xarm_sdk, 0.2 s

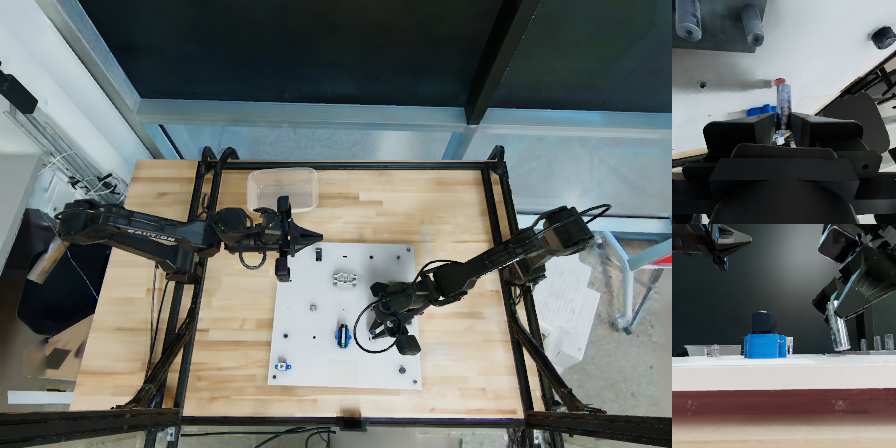R 407 163 74, 62 39 -68, -31 92 25, 16. Camera 500 314 1046, 0 -42 -91, -100 1 0
arm.set_servo_cartesian([406.7, 162.9, 74.4, 160.0, 43.6, -175.4])
arm.set_gripper_position(165)

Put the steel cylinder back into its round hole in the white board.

arm.set_servo_cartesian([405.6, 161.8, 69.3, 160.0, 43.5, -175.6])
arm.set_gripper_position(0)
